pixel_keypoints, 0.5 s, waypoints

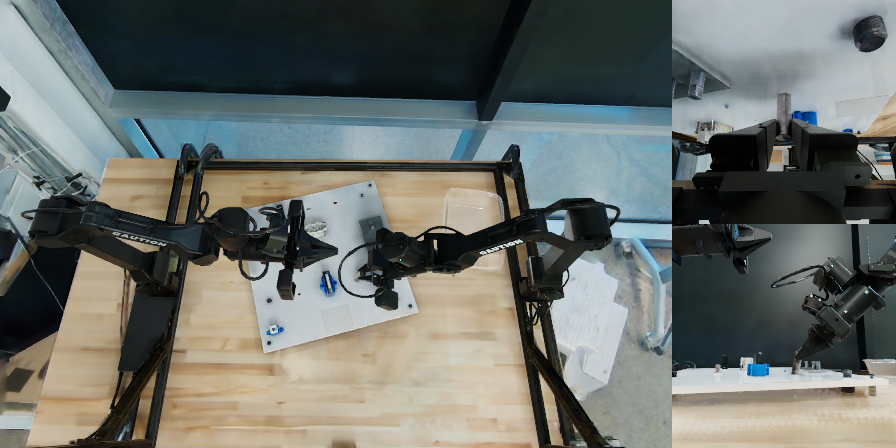R 66 123 1021, -72 26 64, -6 90 -44, 16. Camera 1043, 0 -43 -91

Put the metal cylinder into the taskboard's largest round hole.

R557558490524570500524582507
